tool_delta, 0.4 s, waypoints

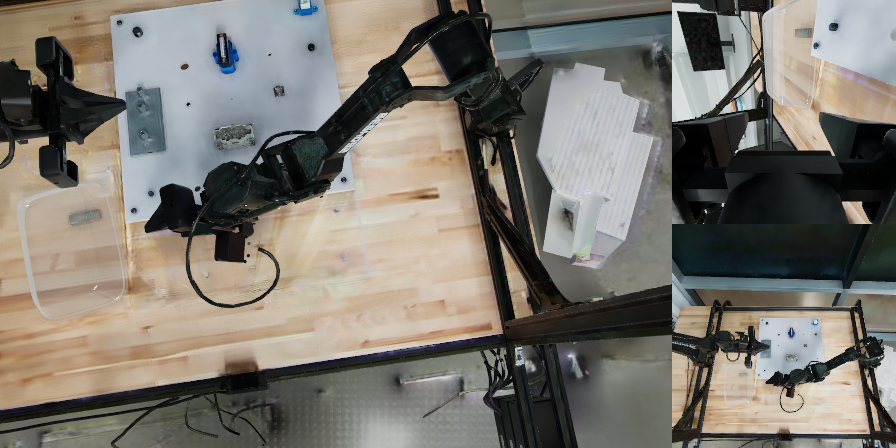R -248 868 185, -88 40 -24, 39 92 10, 79. Camera 983, 0 98 22, 100 0 0

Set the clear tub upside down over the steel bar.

R501502500500500499501
